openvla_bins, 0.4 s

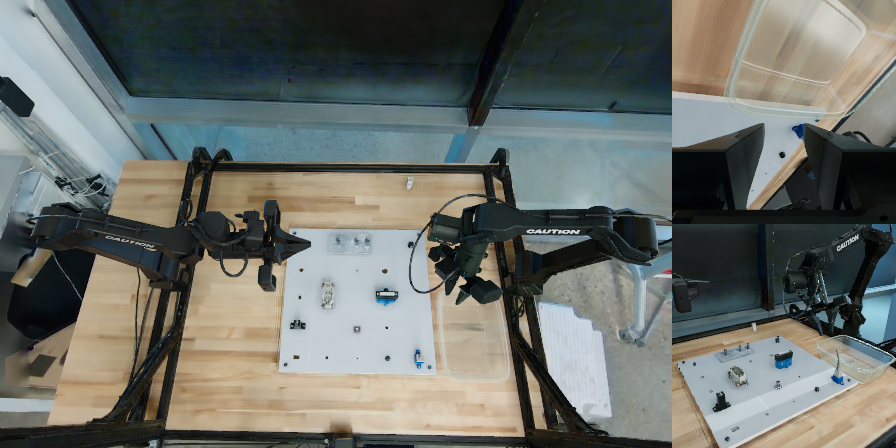R 284 173 941, -15 85 50, 45 51 -73, 32. Camera 1038, -1 -43 -90

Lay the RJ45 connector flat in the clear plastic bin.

110 143 121 107 79 109 102
